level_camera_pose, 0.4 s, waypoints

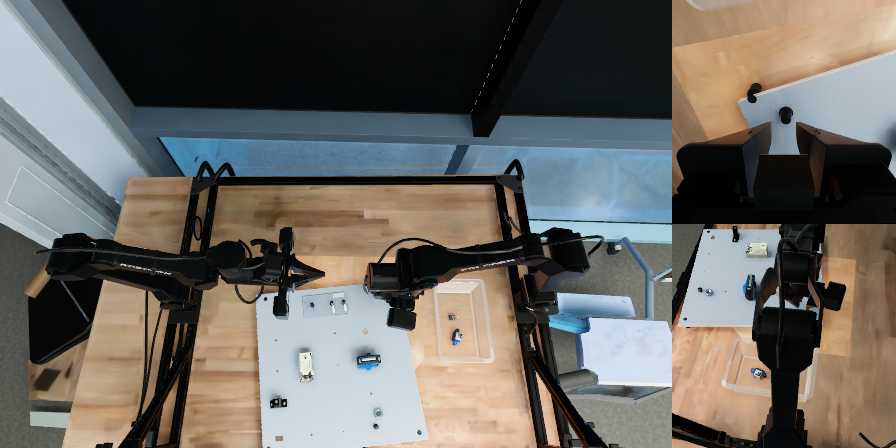R 145 994 250, -10 100 3, -19 1 -98, 20. Camera 1089, -1 91 41, 100 1 0
R536749312490600503481501402020

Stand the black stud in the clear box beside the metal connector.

R532754313491600503481501402020
